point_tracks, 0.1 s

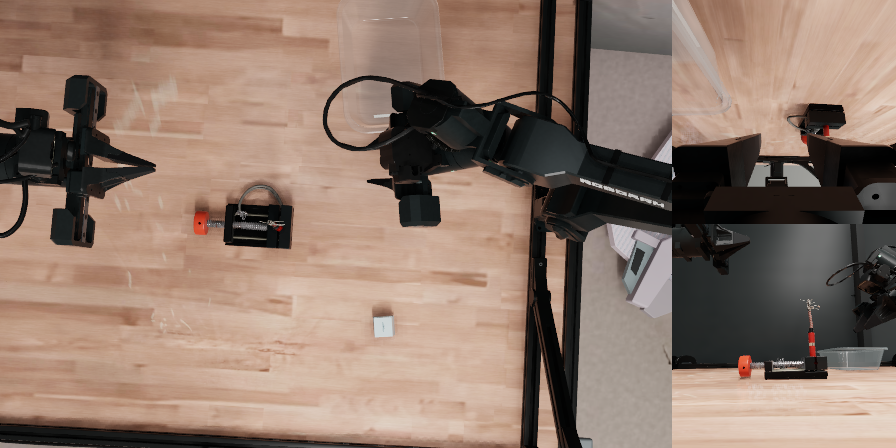R 53 -82 961, -73 10 68, 6 100 -8, 41. Camera 1054, 0 -8 -100
0: (447.6, 149.6, 0.879)
1: (373.3, 142.4, 0.963)
2: (376.2, 186.3, 0.958)

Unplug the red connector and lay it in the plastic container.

0: (437.4, 172.3, 0.887)
1: (358.5, 161.9, 0.960)
2: (360.9, 206.3, 0.955)
